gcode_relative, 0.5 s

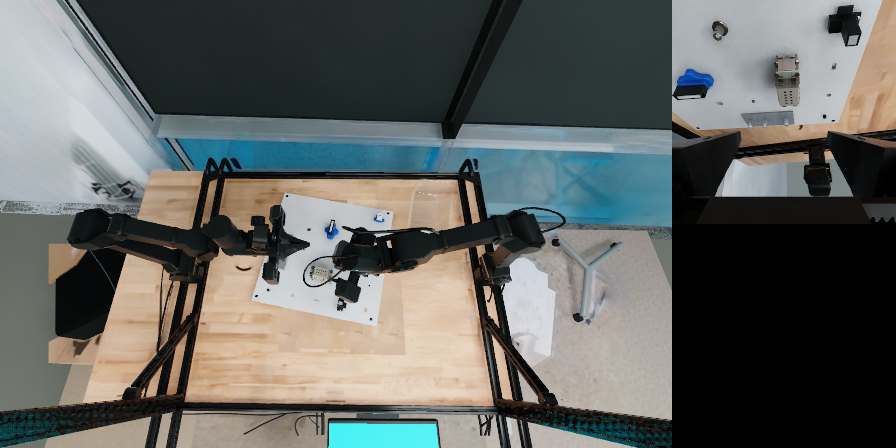R 456 26 173, 59 -17 -79, 28 96 0, 79. Camera 455 297 1025, 2 -42 -91, -100 -2 -1

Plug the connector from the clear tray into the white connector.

M2
